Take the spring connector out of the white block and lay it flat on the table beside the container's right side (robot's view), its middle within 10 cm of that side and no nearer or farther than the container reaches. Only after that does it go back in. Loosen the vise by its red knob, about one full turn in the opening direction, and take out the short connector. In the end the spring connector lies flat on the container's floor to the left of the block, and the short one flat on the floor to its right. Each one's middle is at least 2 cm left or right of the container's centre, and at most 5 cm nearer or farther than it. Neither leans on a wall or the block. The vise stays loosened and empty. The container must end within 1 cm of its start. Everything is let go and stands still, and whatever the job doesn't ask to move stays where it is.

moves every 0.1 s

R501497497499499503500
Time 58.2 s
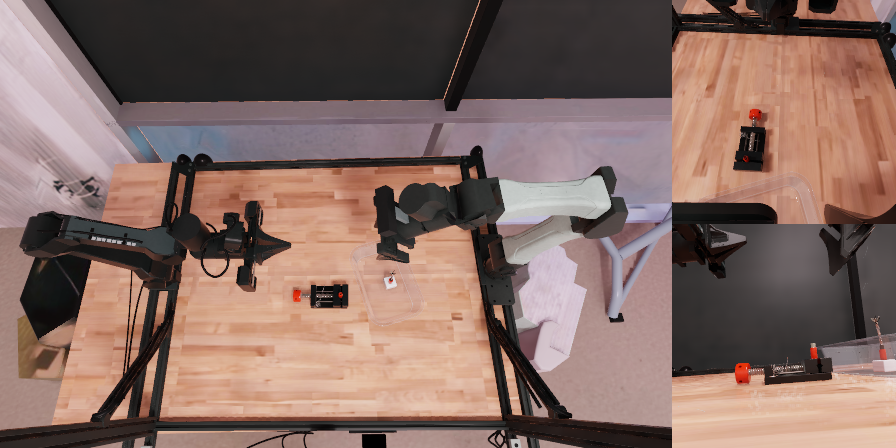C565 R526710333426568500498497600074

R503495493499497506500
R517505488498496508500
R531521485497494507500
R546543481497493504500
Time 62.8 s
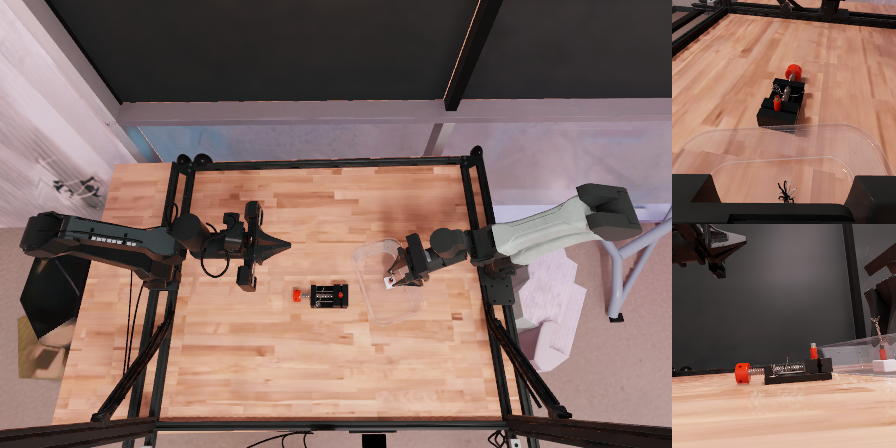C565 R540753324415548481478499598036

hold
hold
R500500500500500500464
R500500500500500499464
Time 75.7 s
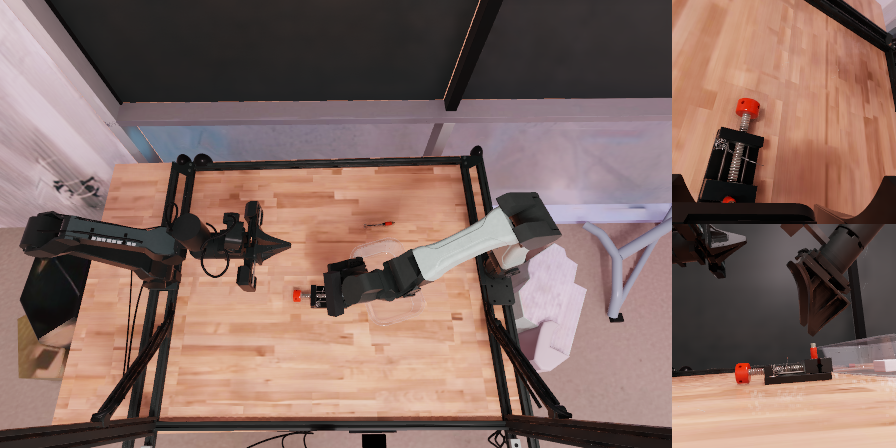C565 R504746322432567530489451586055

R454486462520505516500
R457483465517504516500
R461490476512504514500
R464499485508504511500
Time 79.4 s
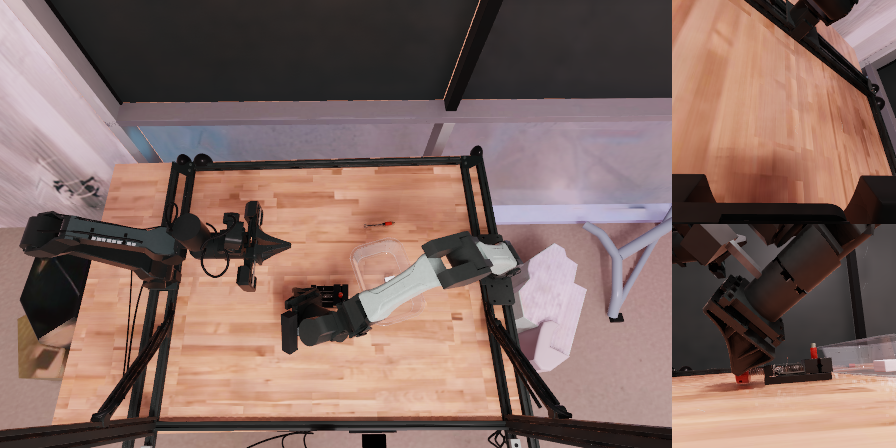C565 R476759315424549542500435576040

R504511500500498497500
R502505499
hold
R499497499
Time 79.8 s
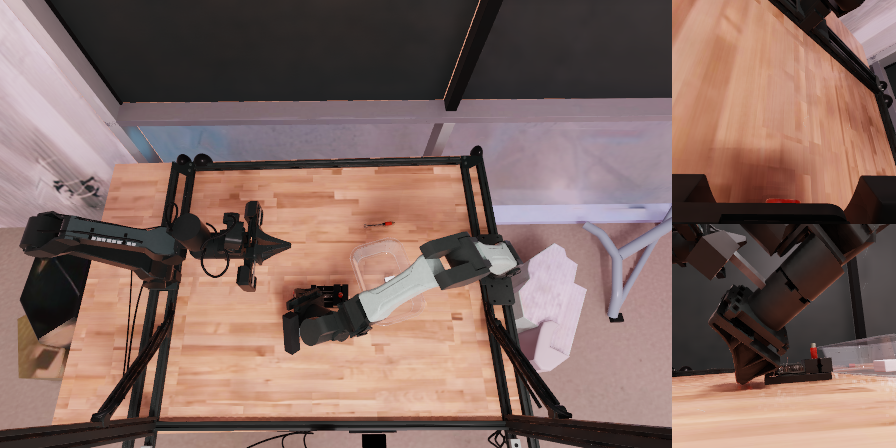C565 R477762315425551541497435576040

R499497499
R499497499
R499498499
R500498499
R500498499
R500498500
R500498500
R500498500
R500498500
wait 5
R501499499500500500460
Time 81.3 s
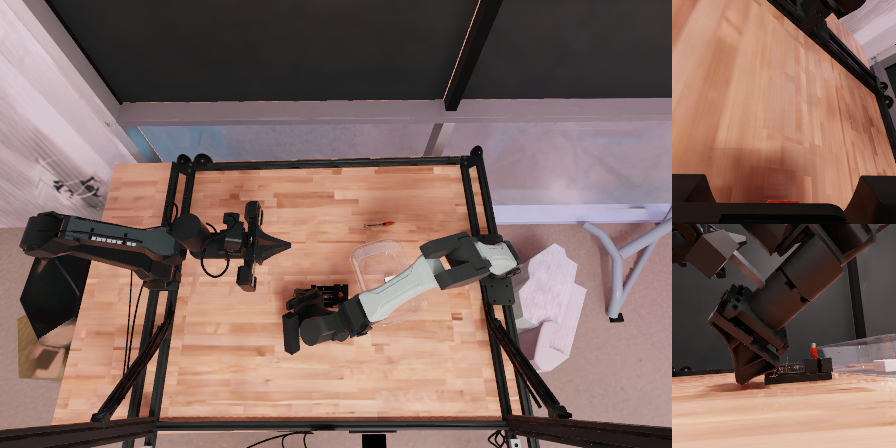C565 R477762315424551541497435576035

R501501498500499499460
R502502496491499498471
R502502495482499498472
R501499493468499498472
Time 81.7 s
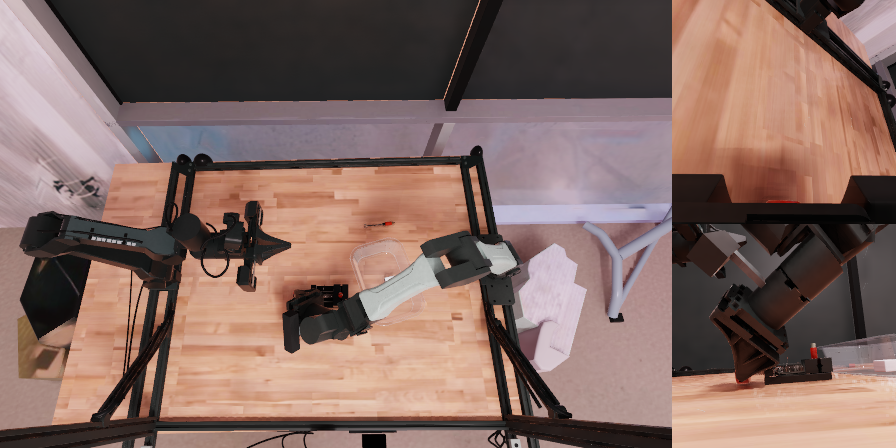C565 R477762315424553538498439579029

R500496490455498498490
R499491489444498498490
R498487488438497499490
R500488490433497498490
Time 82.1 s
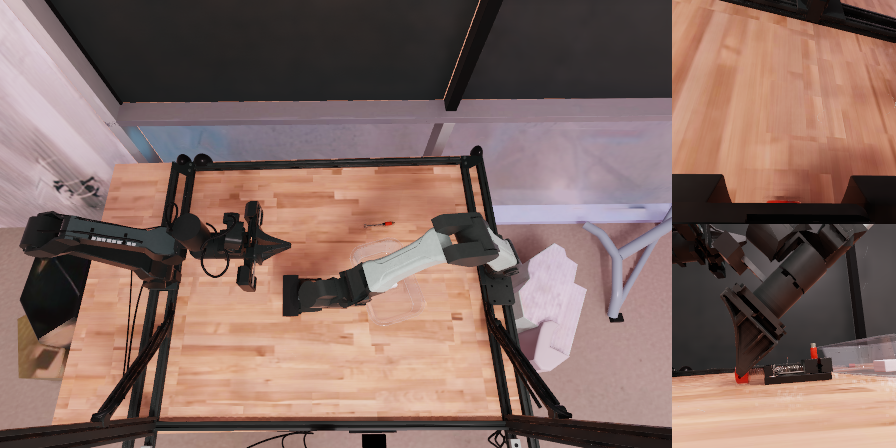C565 R477761315425565509499485599029

R502490491432497497490
R503491494434497497490
R504492496437498497490
R504493499444498497490
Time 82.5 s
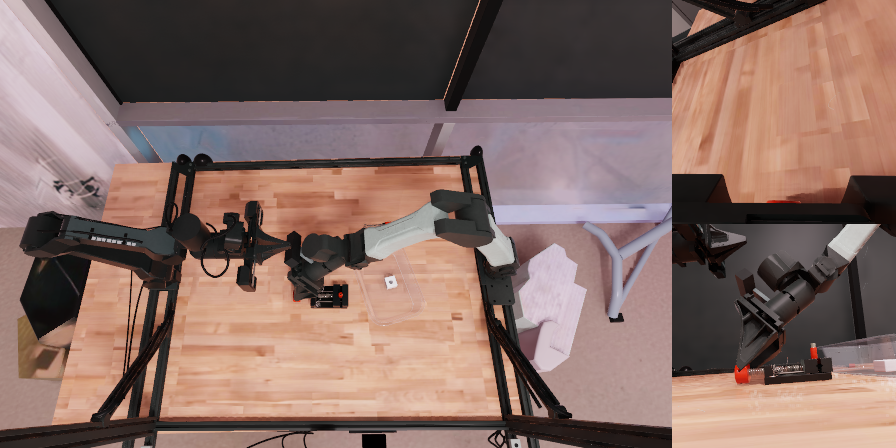C565 R477761316424557469499546589029

R504495501449499496490
R502498503462500497490
R501500505473501498490
R501500505484502498490
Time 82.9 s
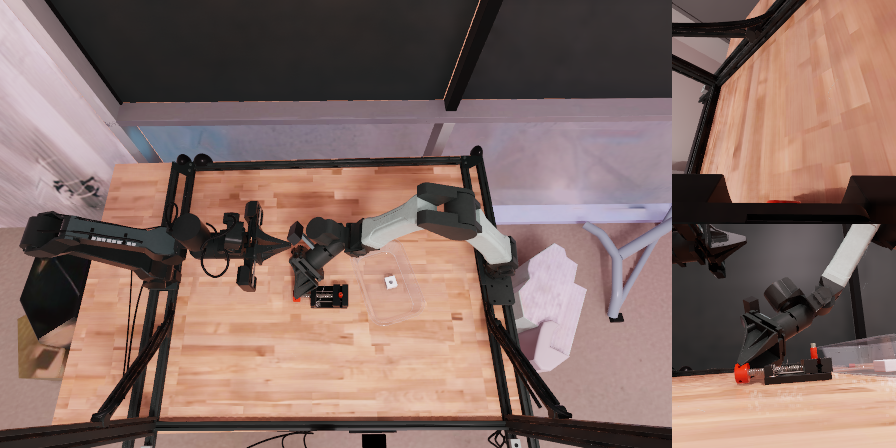C565 R477760316424544452499574568029

R501500505490502498490
R500501506494502497514
R499502507495502497511
R499500510505502497515
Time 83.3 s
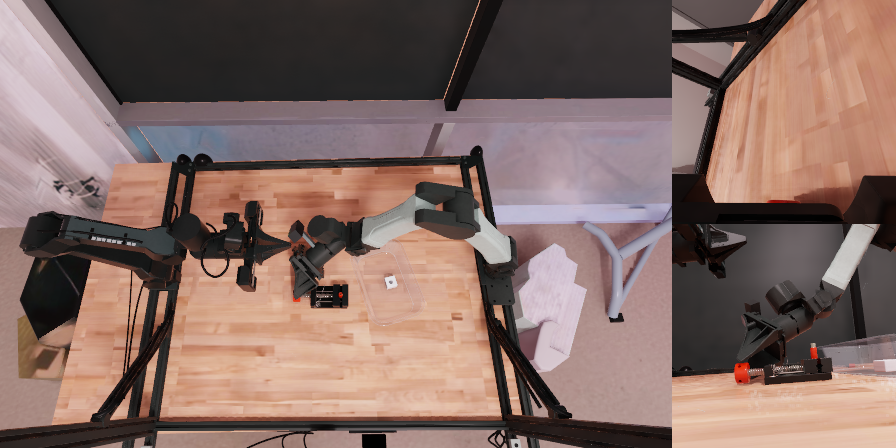C565 R477760317423542451500576565041

R498500512515502498500
R500497513534502497505
R502492515550503497505
R504490515563504497500
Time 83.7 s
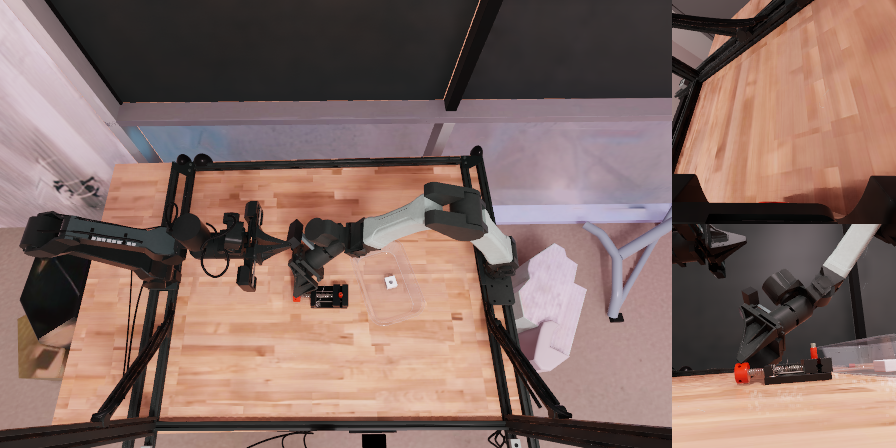C565 R477760319423554465500555584046

R506489511570503497500
R507489507572503496500
R508490508574504496500
R505488510570506499500
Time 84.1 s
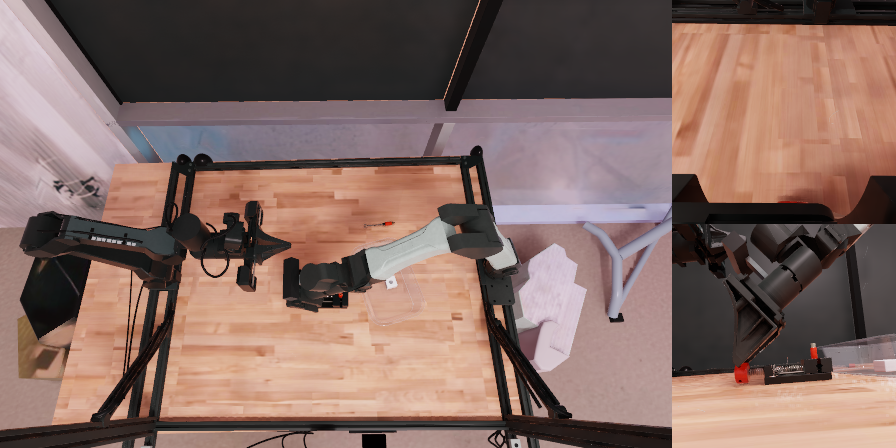C565 R477757312423564502497493600046

R499489510565506502500
R500502513556507500494
R503514516548507497494
R503515520534506497500
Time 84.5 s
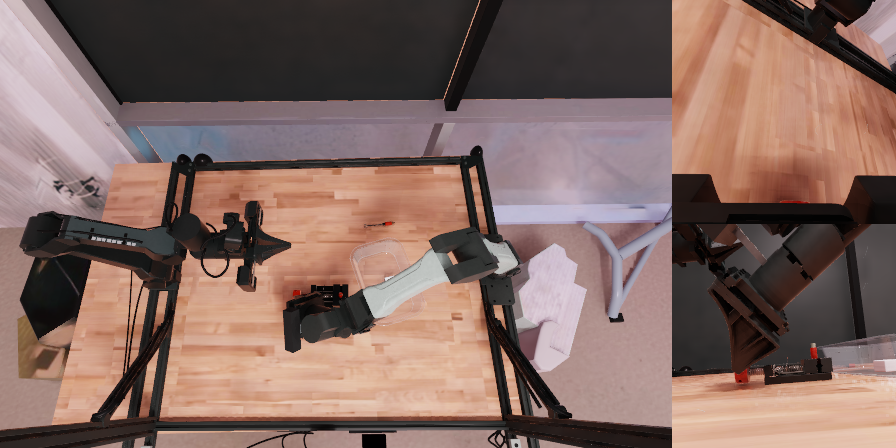C565 R477759310423555533496445583038

R499509521523505500500
R496503518511504501500
R497505513504502500500
R498506510
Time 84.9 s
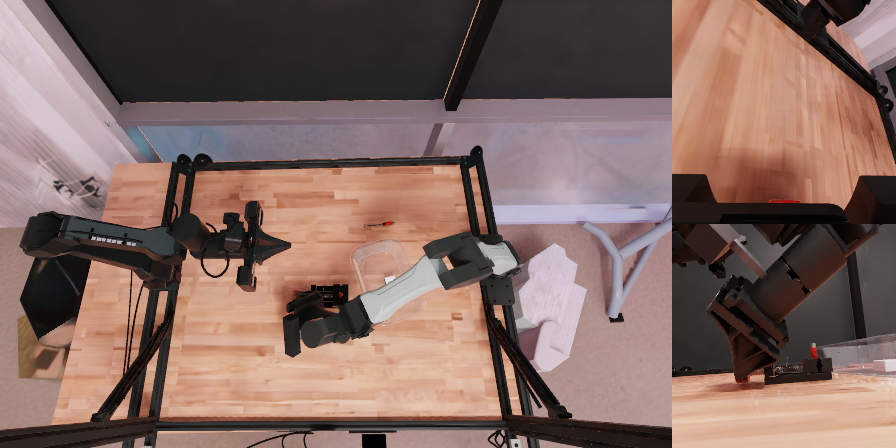C565 R477760313423551540497436577040

R499506508
R500506505
R500506503
R500506503
R500506503
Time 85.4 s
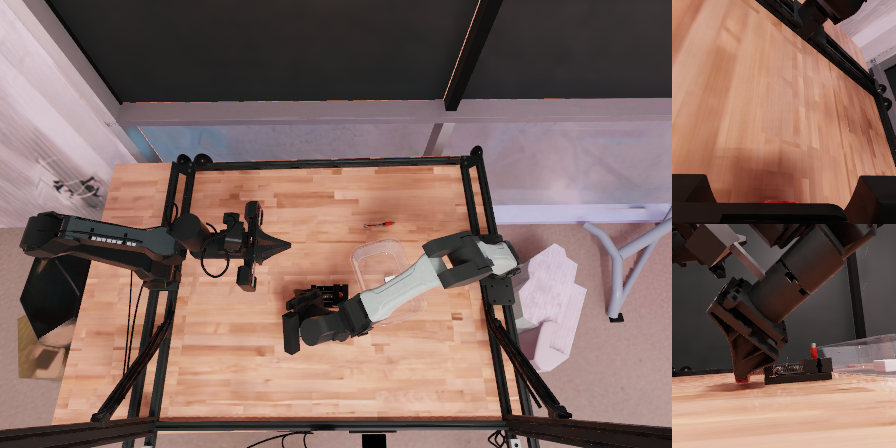C565 R477760314424550540498436577040

R500506503
R500506503
R500506502
R500503501
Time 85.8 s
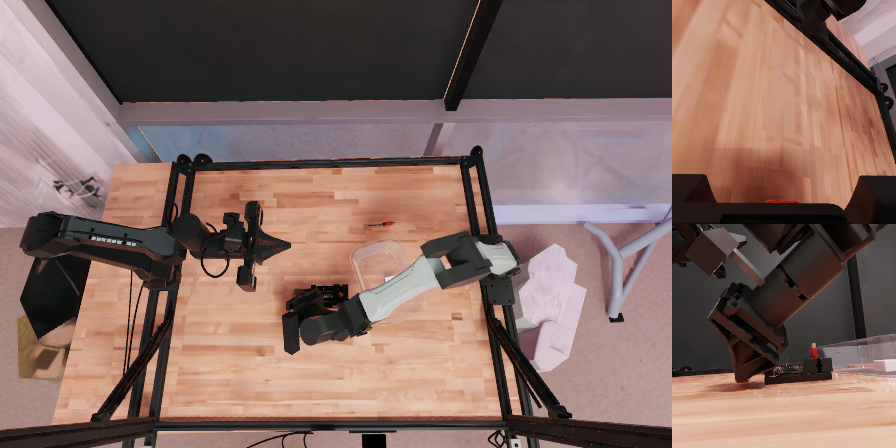C565 R477762315424551541497435576040

hold
R500498500
R500498500
R500498500
R500498500
R500498500
R500498500
R500498500
R500498500
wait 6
R500500499500500500460
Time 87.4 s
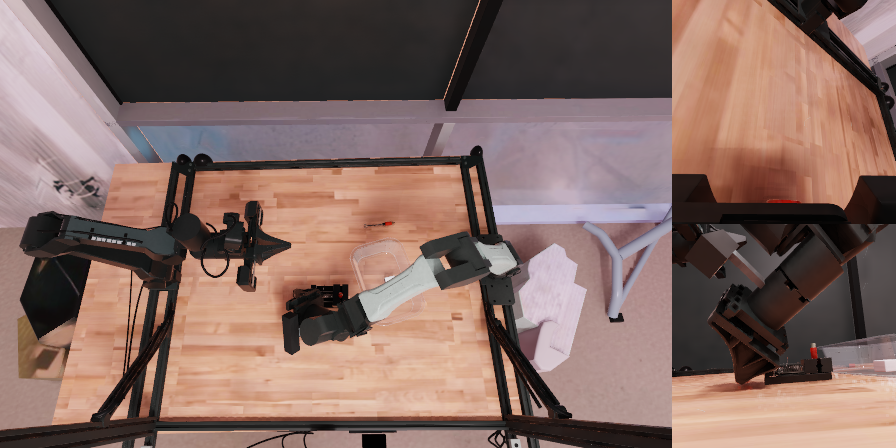C565 R477762315424551541497435576035

R501501498500500499460
R501502496491499498471
R502502495483499498472
R501499492468499498472
